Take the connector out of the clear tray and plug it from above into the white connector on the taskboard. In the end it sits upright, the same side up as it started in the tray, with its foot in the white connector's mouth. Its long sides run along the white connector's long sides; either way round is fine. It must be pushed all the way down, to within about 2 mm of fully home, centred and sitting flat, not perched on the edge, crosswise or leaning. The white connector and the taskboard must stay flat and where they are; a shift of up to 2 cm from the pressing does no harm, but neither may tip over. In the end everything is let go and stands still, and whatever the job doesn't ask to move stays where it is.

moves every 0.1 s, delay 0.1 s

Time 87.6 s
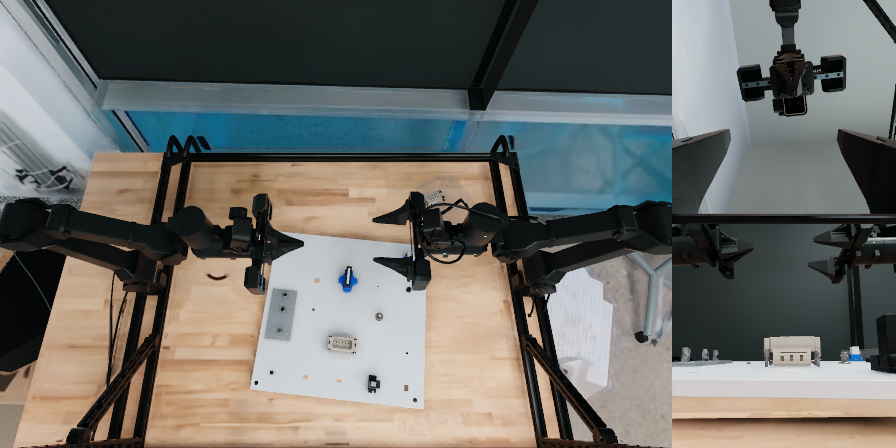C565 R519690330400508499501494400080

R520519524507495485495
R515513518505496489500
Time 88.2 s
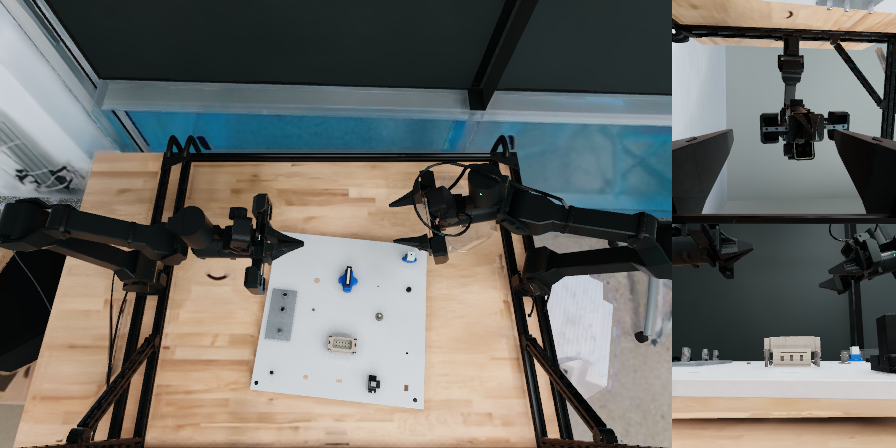C565 R529699342406532491510504401075

R518516522506496487494
R516514519505496489500
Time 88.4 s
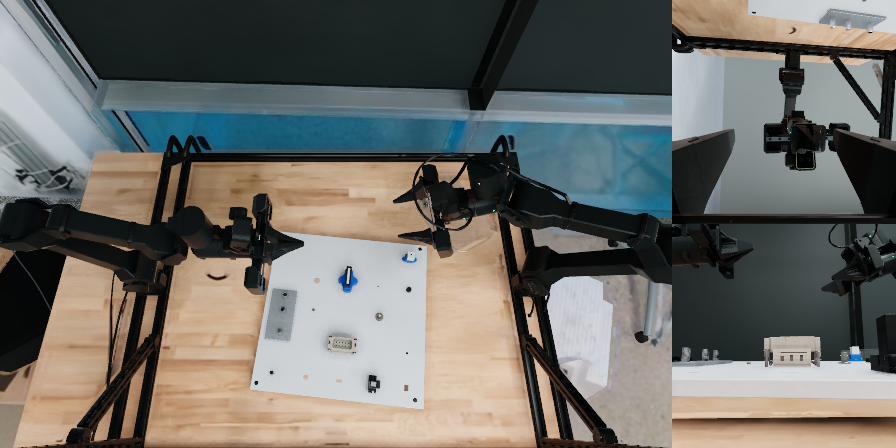C565 R533702346409541491512506401070

R515514518505495489500
R518517522505495487500
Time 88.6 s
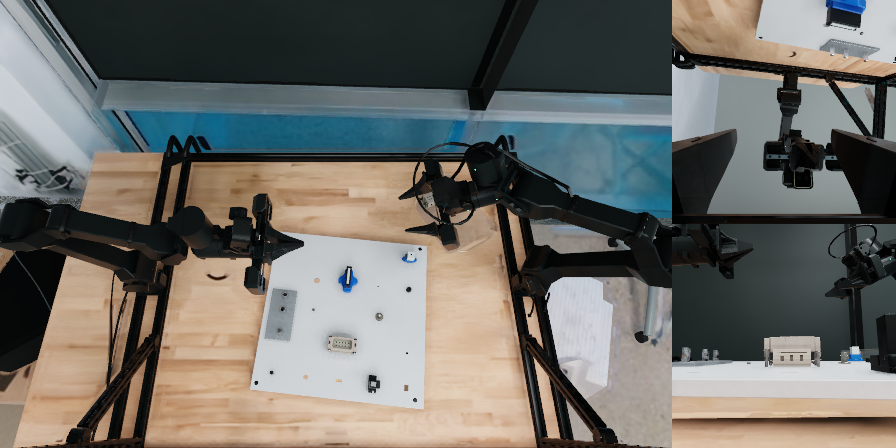C565 R535704350412547490516508402070

R516513518505496490500
R516514518504497491495
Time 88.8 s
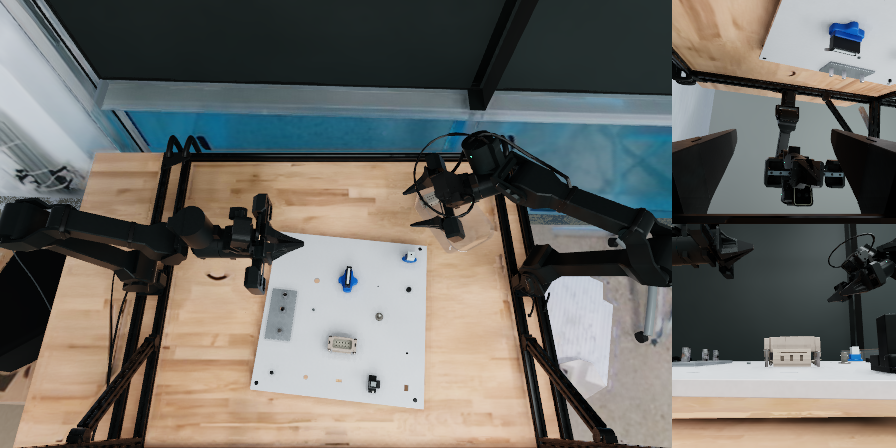C565 R539707354417555489520511403070

R518516522504497490495
R519518524505496489500
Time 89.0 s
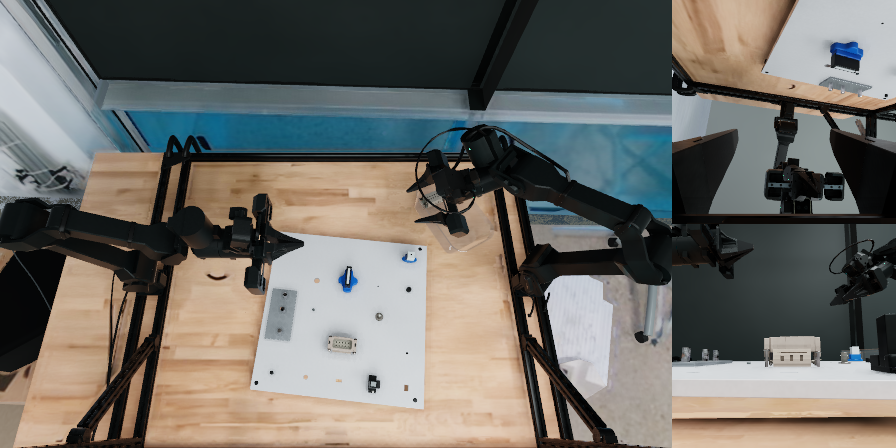C565 R543710358421560489522512403066

R519519523505496489500
R520519524504496489500
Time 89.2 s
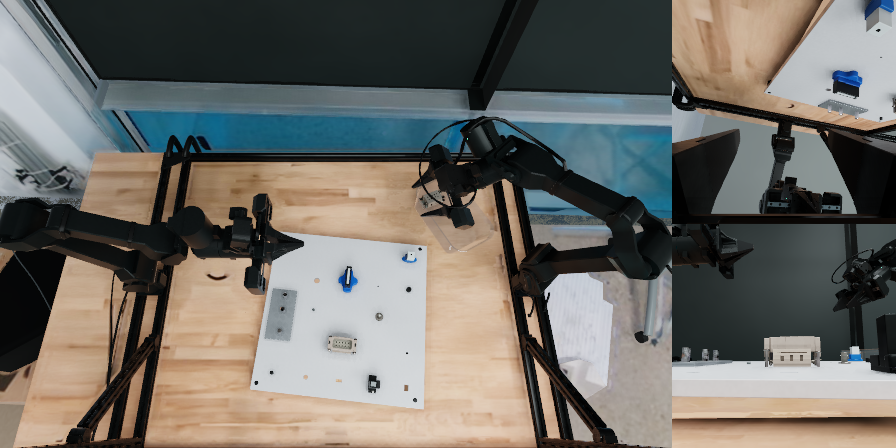C565 R546714363426566489527513405066

R521520525505496489500
R521522524505496488494
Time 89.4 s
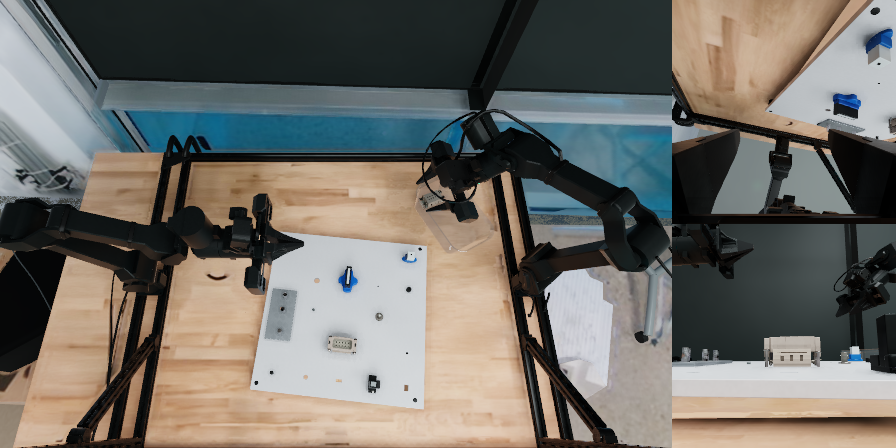C565 R551718368431572489531515406066

R520522524506496487494
R516518519505496489500
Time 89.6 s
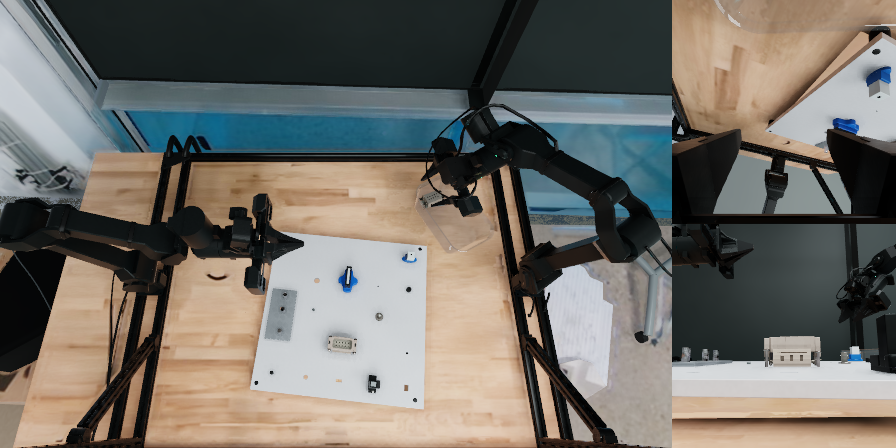C565 R555722373438578490534515407060

R515519517505496487500
R514520517506495486500
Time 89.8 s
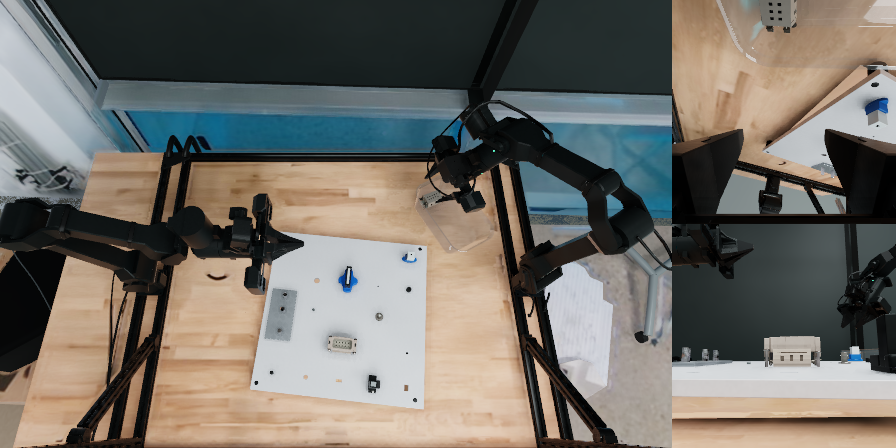C565 R557725376444582491538516409060

R511516513505496489500
R509514509504496490500
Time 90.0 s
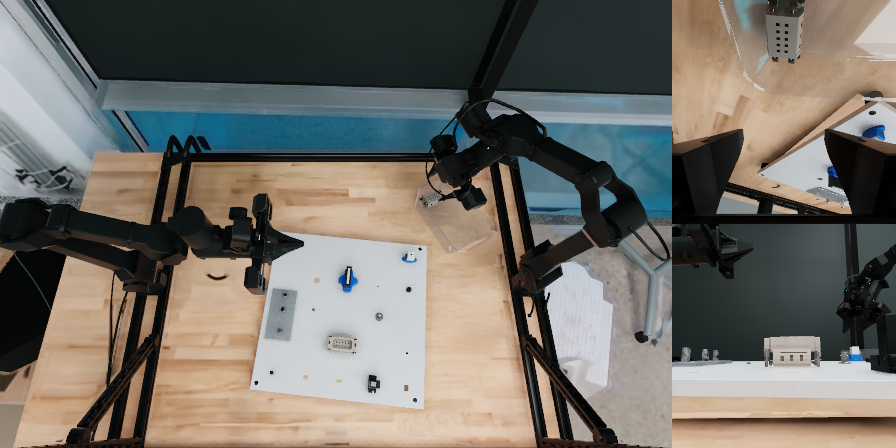C565 R560729379452588493543516411060

R507513507504497490500
R507513507504497490500
